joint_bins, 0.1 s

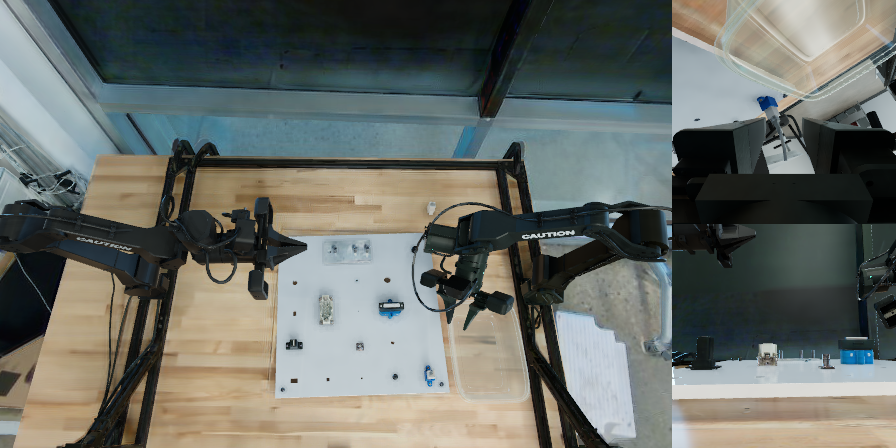R joints -12 79 40 -53 -52 -63, 214 92 111, 14 77 -62, -79 46 40, 32. Camera 474 303 1049, 1 -42 -91, -100 -2 0

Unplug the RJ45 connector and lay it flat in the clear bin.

132 137 130 133 121 116 105
